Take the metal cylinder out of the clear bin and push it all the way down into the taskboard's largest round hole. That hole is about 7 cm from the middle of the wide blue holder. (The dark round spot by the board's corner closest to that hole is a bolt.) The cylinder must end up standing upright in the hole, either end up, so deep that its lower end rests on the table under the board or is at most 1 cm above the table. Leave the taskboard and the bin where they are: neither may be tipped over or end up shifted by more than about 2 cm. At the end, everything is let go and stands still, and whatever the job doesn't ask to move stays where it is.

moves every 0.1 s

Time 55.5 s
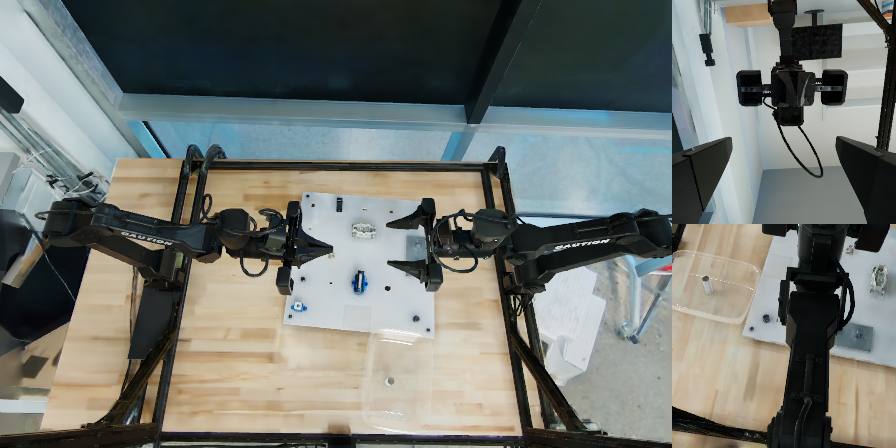C565 R526688324400505502498493400080

R502506492501499498494
R503512483502497496494
R506525468504493490490
R509533458505490486493
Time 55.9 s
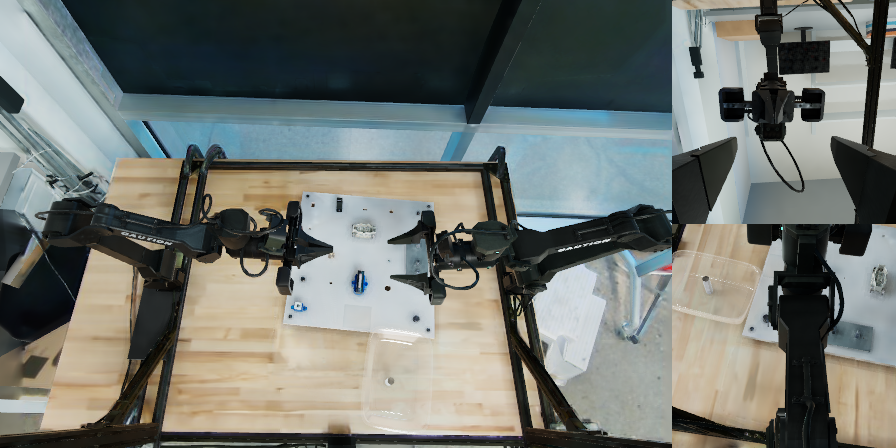C565 R528695315401514496504497400071

R510536453507487482489
R509536454508486480493
R509534458509486480490
R509533459508485480493
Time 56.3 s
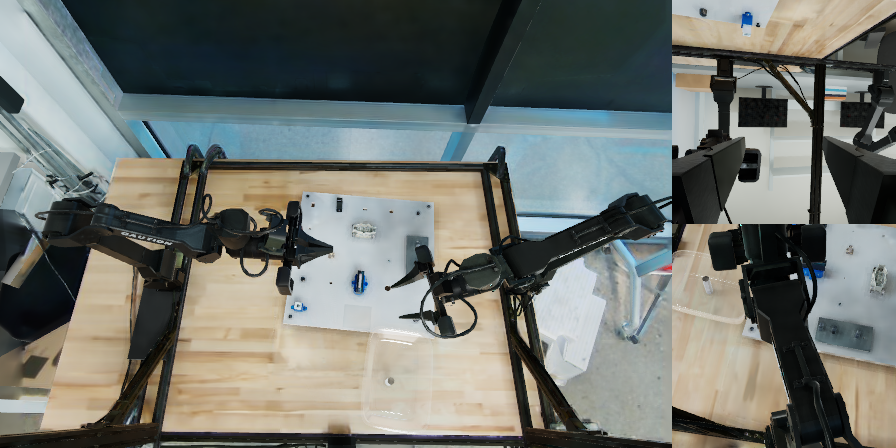C565 R532709297411541480523504403058

R508532460508485480489
R508533460508485480493
R508535458508485480490
R508538458508485480493
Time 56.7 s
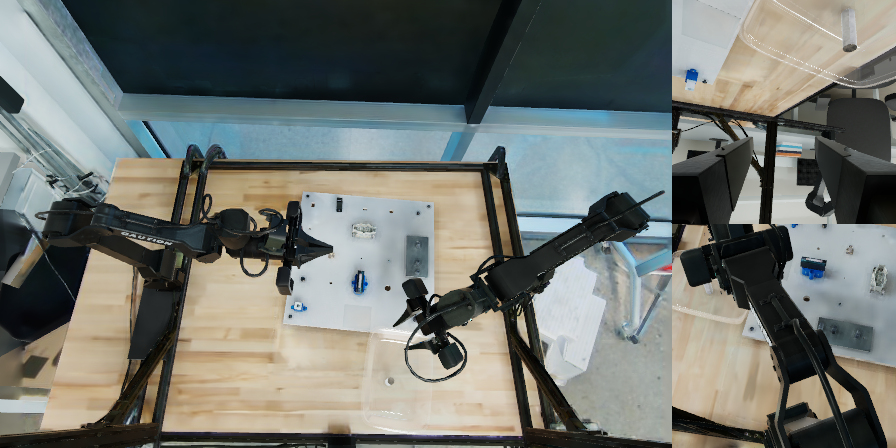C565 R535723281432567470544505410046

R506542459507487481493
R504544460507488483500
R501541468505492488500
R498537476502495494500
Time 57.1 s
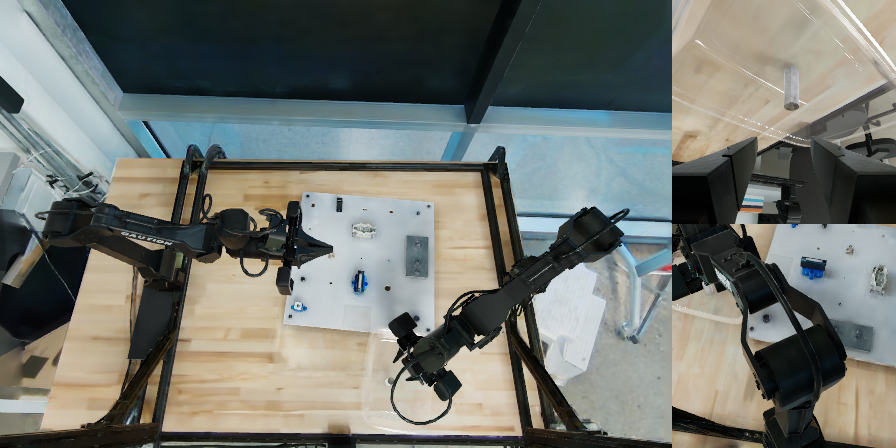C565 R537740267451581468557502418041

R497527487500498498500
R497519493
R498509497
R499503498
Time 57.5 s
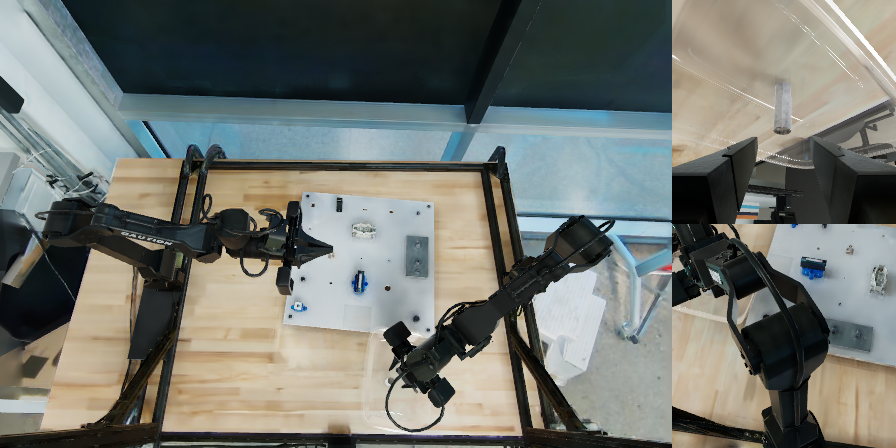C565 R536746265452582467558502419041

hold
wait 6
R497505499
R495511497500500499500
R493515495
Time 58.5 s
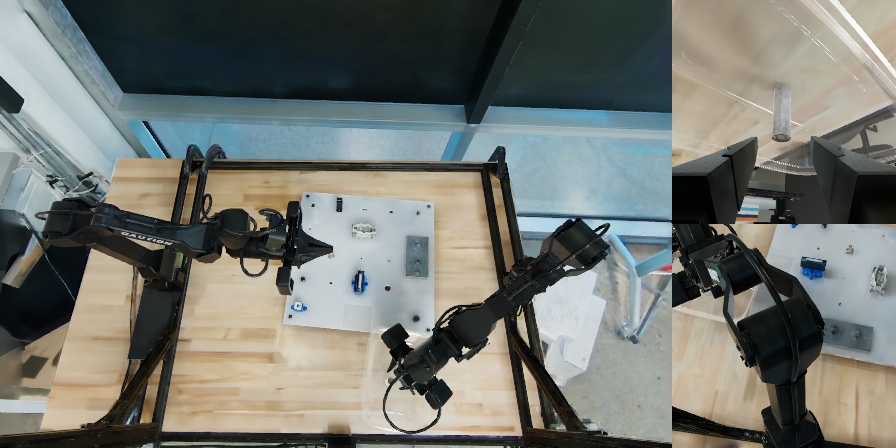C565 R535749264453582468558501419041

R492516495500500499500
R493512496
R495509497
R498505498500500500460
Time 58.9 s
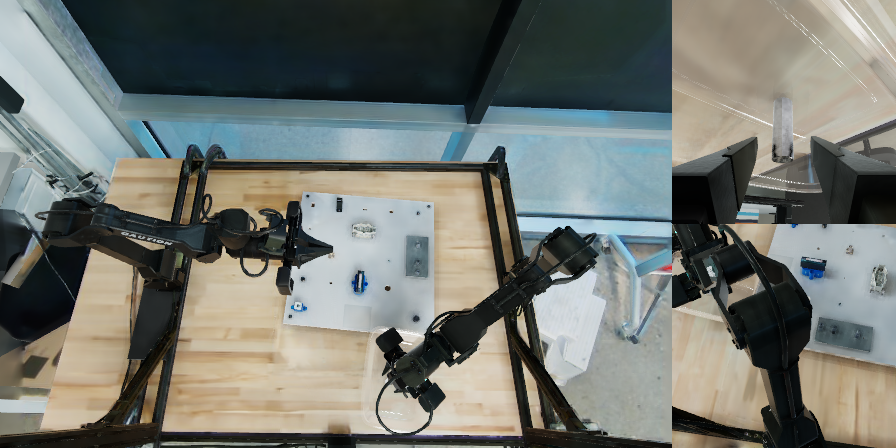C565 R532754262453582468558501419034

R499502500500500500460
R500500500500500500473
R500500500500500500486
R500500499500500500485
R500500500500500500485
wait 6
R500488500
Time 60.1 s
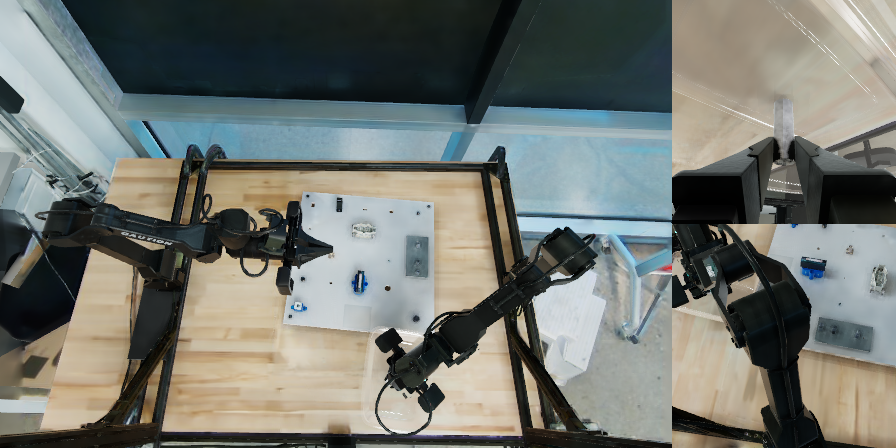C565 R532754262454583468558501419016

R500475500
R499452507499505502490
R500439515499510504490
R501452541498516506490
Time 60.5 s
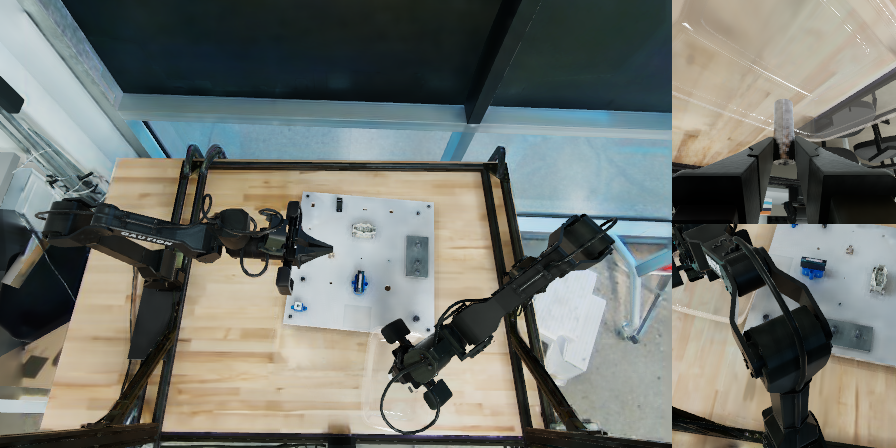C565 R533736267448581471550501414016

R502473564497520508490
R503492577497523508490
R502496577497524509490
R502502576498522509490
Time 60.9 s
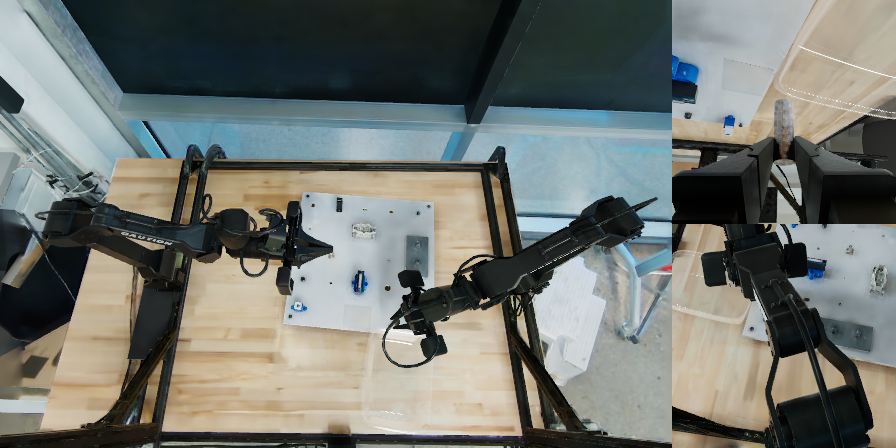C565 R533731297433573487521502402016

R503506574498519508490
R503516559498512505490
R502522545499506503490
R501522523
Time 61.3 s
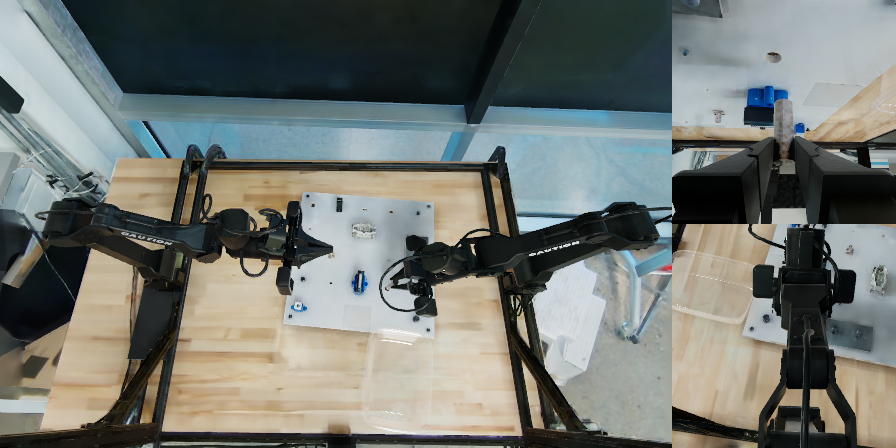C565 R535738319427568497505501400016

R500519510
R499510502
R499502501
hold
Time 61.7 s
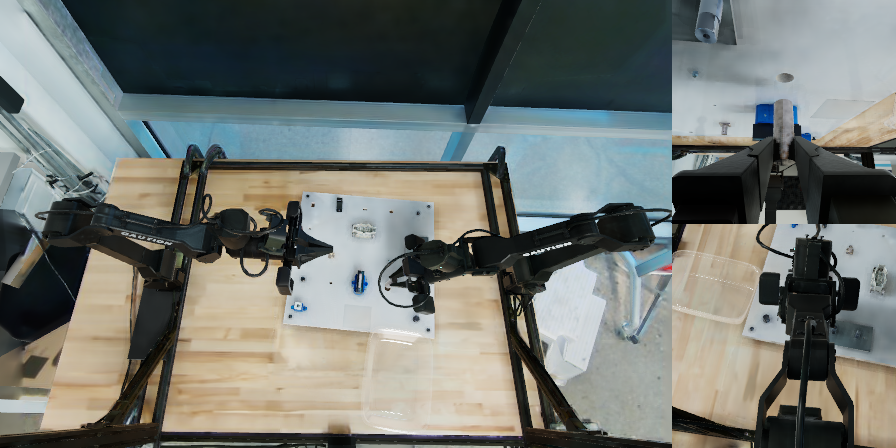C565 R535742320427568497505500400016

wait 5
R500504499500500502490
R501510500500500503490
R501512500
R501511500
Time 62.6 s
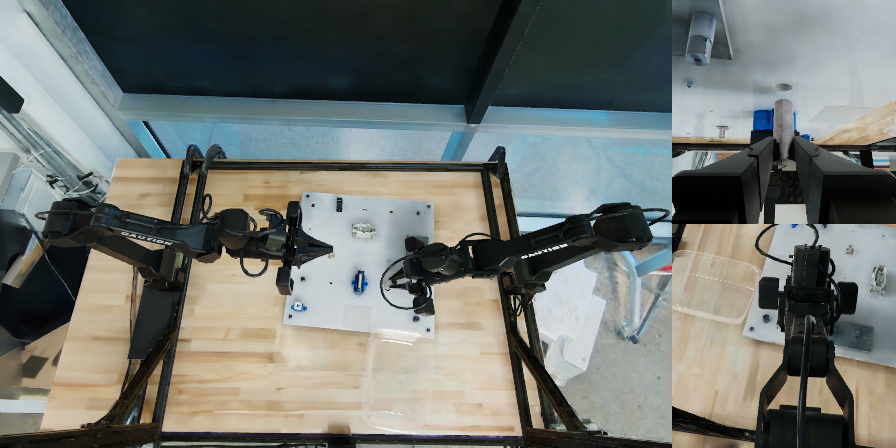C565 R535745320425566496505501400016

R500509500
R501508499
R502506500
R503505500
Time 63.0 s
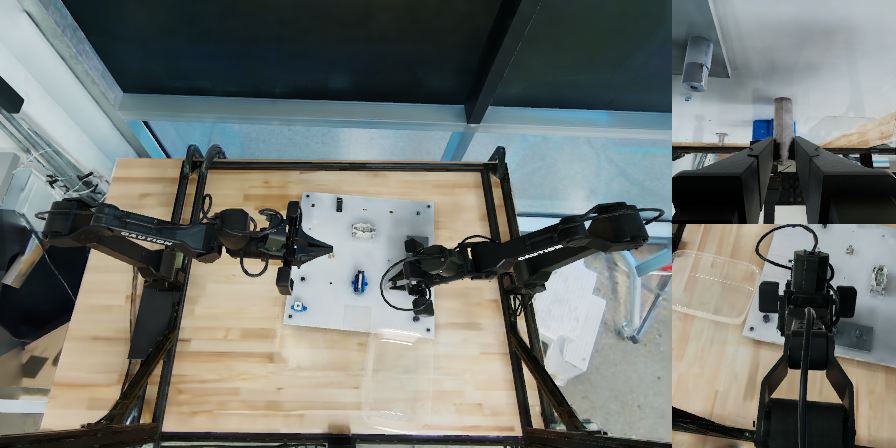C565 R535747320425566496505501400016

R503504500500500499490
R503503500500500498490
R502503500500500494490
R500502500500500491490
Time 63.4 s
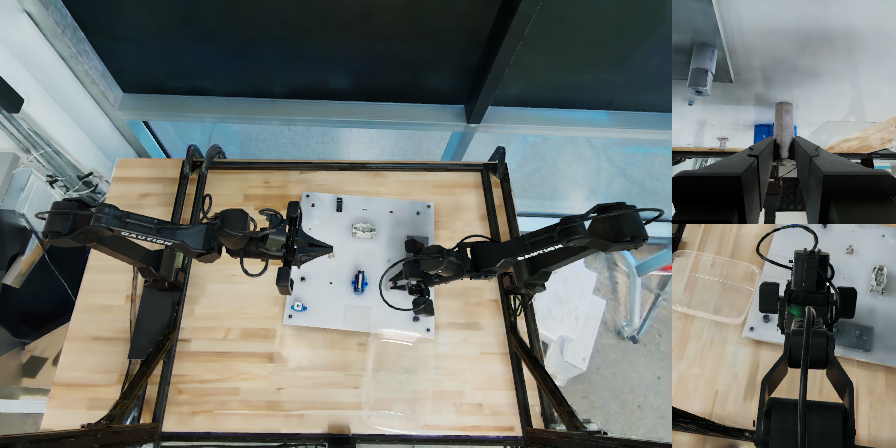C565 R535748320428569497505501400016

R498502500500500488490
R497503500500500487490
R497505500500500489490
R497504499500500492490
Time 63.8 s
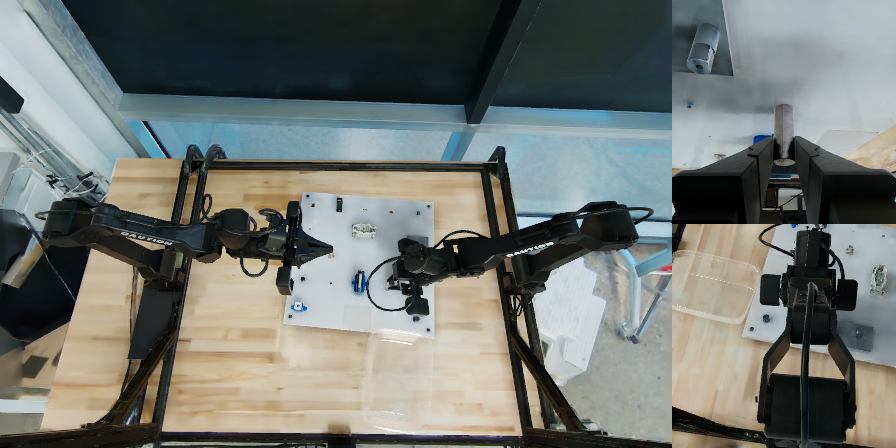C565 R534749320439579497505500400016

R498504499500500495490
R499502500
hold
hold
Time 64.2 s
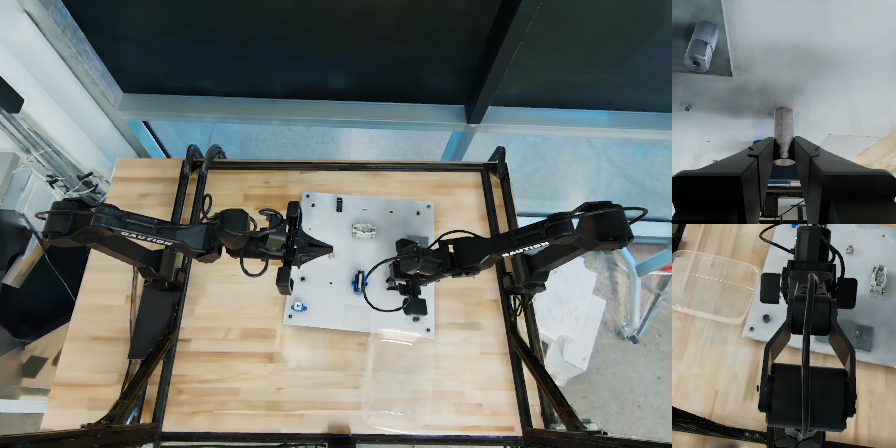C565 R534750320442581497505500400016

hold
R500503500
R499506499
R499508500
R499506500
